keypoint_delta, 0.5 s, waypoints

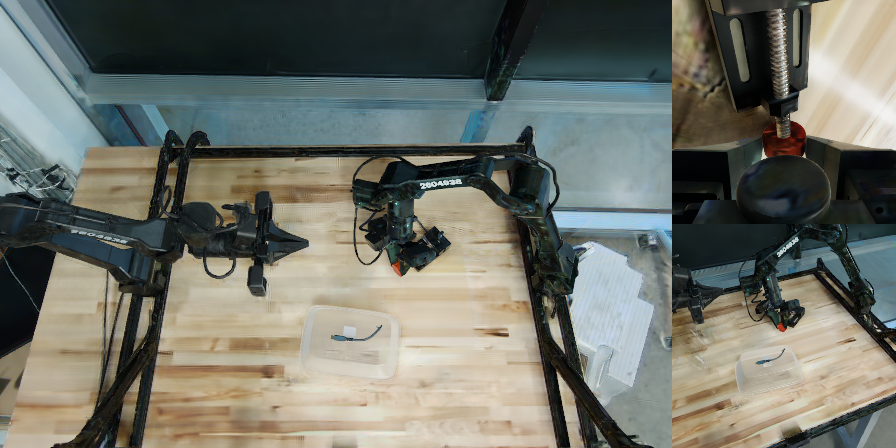R 131 1004 362, 2 82 -58, 47 -52 -71, 35. Camera 1030, -1 90 43, 100 2 0

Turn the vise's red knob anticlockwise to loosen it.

R497506507503500492514474477
